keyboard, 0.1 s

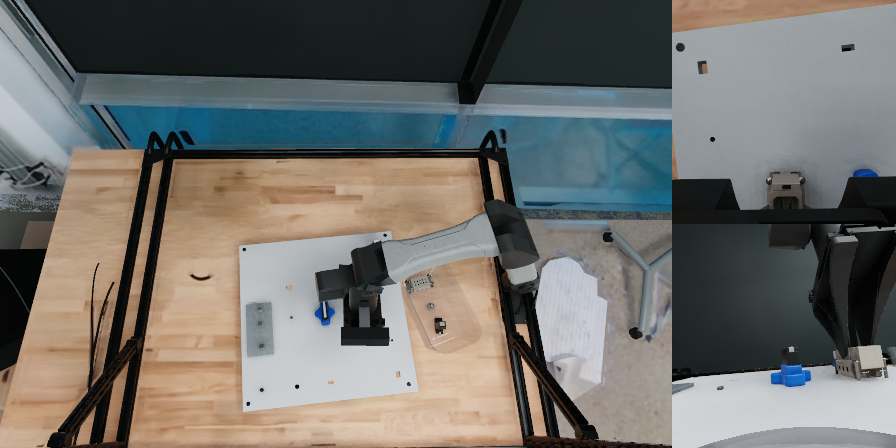R 68 995 231, 1 94 -34, -100 2 1, 25. Camera 1061, 1 91 41, 100 -1 0

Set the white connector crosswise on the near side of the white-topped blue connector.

> x25
